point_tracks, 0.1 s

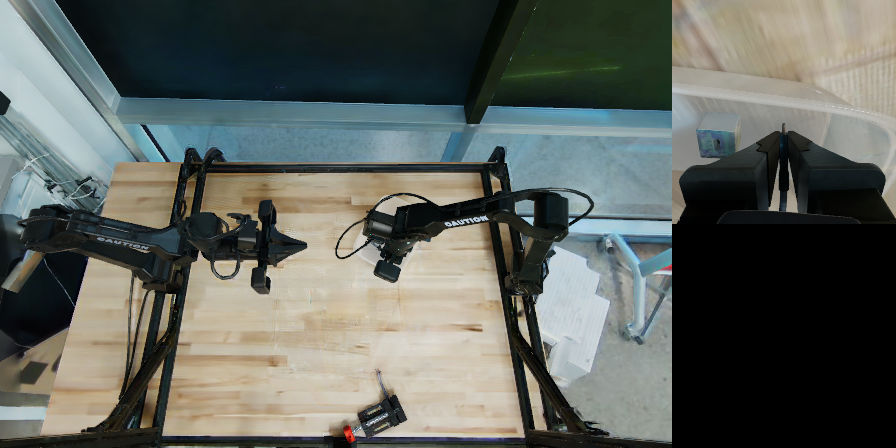R 145 82 1089, -15 35 92, -38 84 -38, 6. Camera 1049, -1 -42 -91
0: (402.6, 240.4, 0.978)
1: (390.6, 250.2, 1.094)
2: (387.6, 258.4, 1.084)

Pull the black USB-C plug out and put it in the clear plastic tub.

0: (402.3, 241.4, 0.985)
1: (390.0, 252.0, 1.099)
2: (387.6, 258.4, 1.091)
